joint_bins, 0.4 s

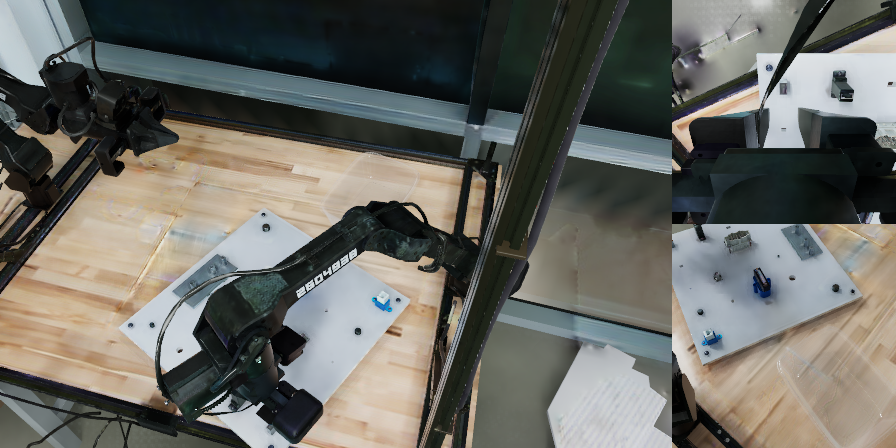R joints 53 132 125 -85 0 167, 265 354 130, -2 -2 -100, 91 -41 -1, 25. Camera 76 640 905, 17 -63 -76, -97 -26 -1

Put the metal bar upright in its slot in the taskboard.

128 125 122 133 128 128 83
